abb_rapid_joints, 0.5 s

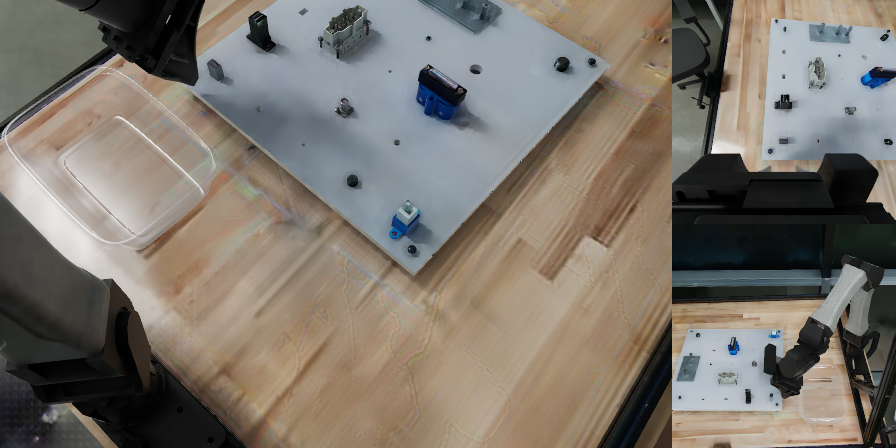R joints 47 94 61 -35 28 42, 268 209 75, 57 -7 -82, -4 -100 6, 37. Camera 58 -207 535, 34 30 -89, 65 -76 0
MoveAbsJ [46.8,93.5,60.8,-34.7,27.6,42.2], vmax, fine, tool0;
g_MoveTo 36.9;

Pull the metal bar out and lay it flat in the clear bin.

MoveAbsJ [45.9,91.2,55.3,-22.4,31.6,39.1], vmax, fine, tool0;
g_MoveTo 36.4;
